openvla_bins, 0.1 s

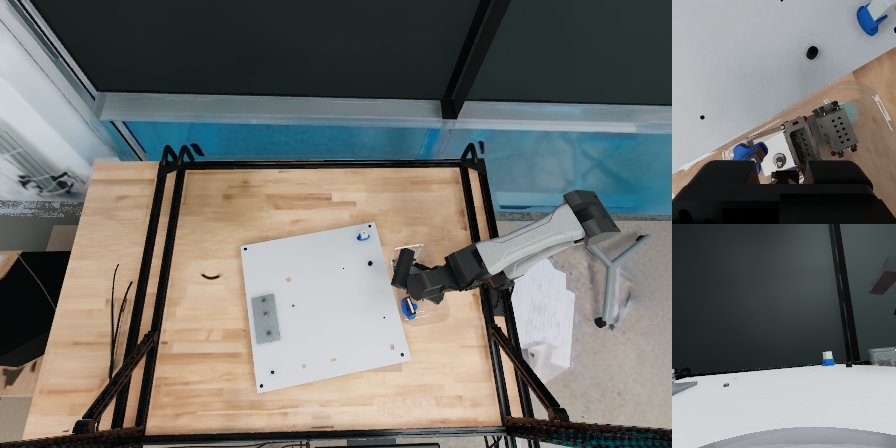R 231 182 1046, -34 25 90, 32 -87 37, 11. Camera 1063, 2 -41 -91

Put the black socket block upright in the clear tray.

128 128 128 128 127 128 0
